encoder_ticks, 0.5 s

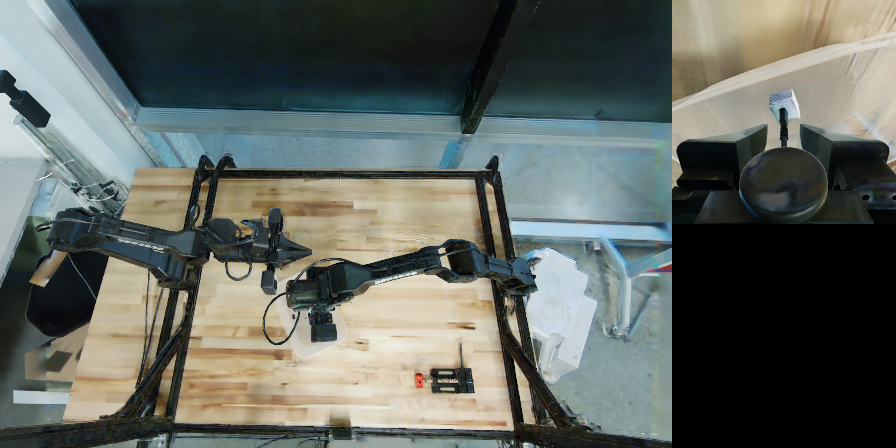R joints 9 138 118 -50 -1 2, 537 88 57, 33 7 -94, -14 99 2, 31. Camera 455 294 1046, 3 -42 -91, -100 -3 -2
2152,3613,3385,1474,2042,2066,31

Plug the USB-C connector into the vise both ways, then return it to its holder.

2153,3451,3304,1455,2045,2066,55
